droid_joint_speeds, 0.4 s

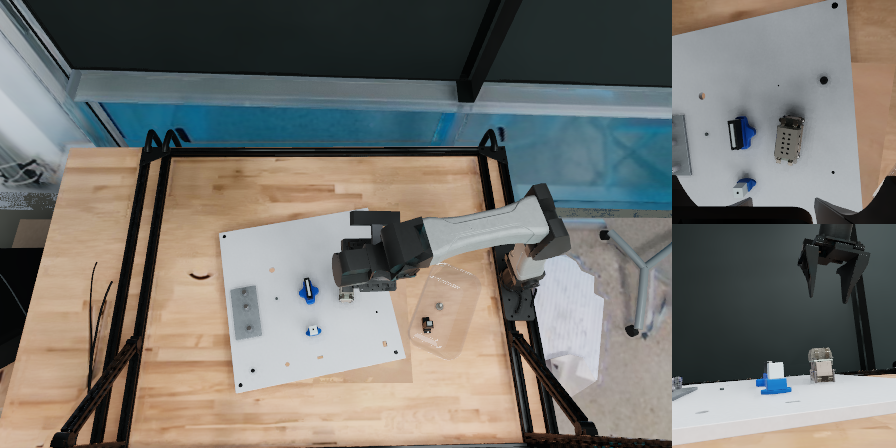R joints 11 107 102 -75 19 96, 391 62 175, 23 -28 -93, -97 -9 -21, 55. Camera 462 314 1072, -2 -40 -92, -100 1 2

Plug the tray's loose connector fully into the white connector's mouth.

done
